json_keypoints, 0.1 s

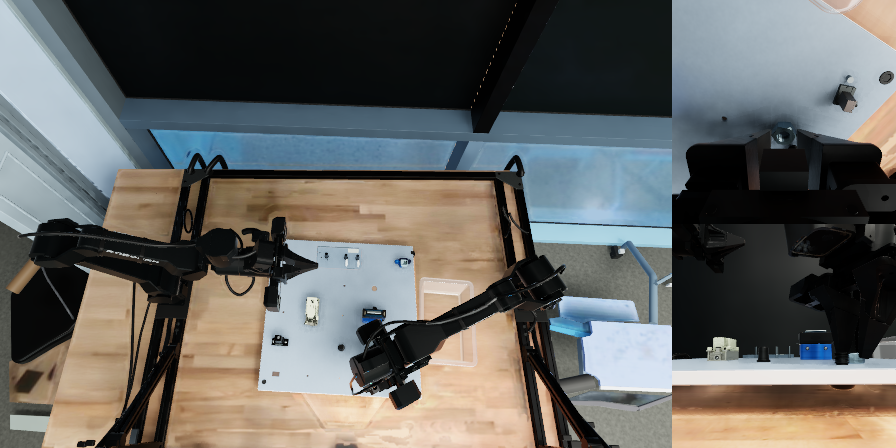R 385 181 47, 17 9 -98, -47 88 0, 22. Camera 485 293 1079, 1 -42 -91, -100 -2 0
{"arm": {"points": [364.7, 170.5, 164.7, 395.2, 162.9, 47.1, 375.6, 199.6, 47.0]}}

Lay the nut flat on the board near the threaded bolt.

{"arm": {"points": [364.7, 170.5, 164.7, 392.3, 168.4, 47.1, 378.5, 194.2, 47.0]}}
